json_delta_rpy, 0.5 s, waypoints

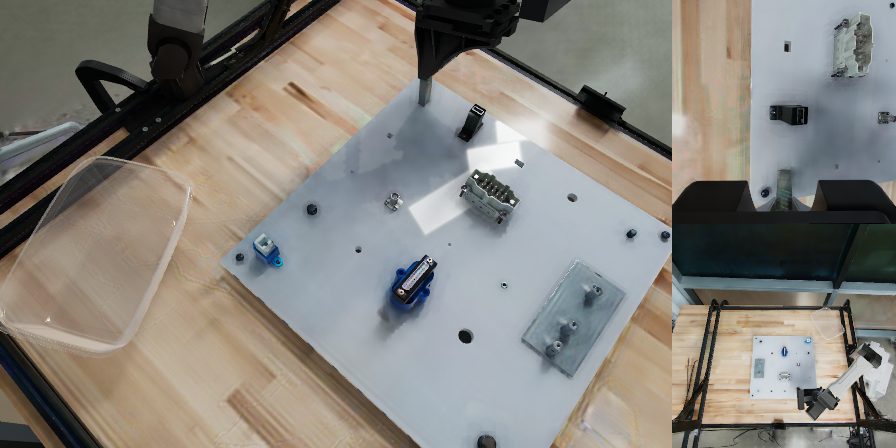R 268 207 74, 26 -26 -93, 4 -96 28, 13. Camera 487 -211 534, -30 33 -89, 74 67 0

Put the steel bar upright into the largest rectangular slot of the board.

{"arm": {"position": {"x": 5.5, "y": -2.6, "z": -9.3}, "rotation": {"roll": 13.8, "pitch": 14.1, "yaw": -1.8}, "grip": 0.00}}
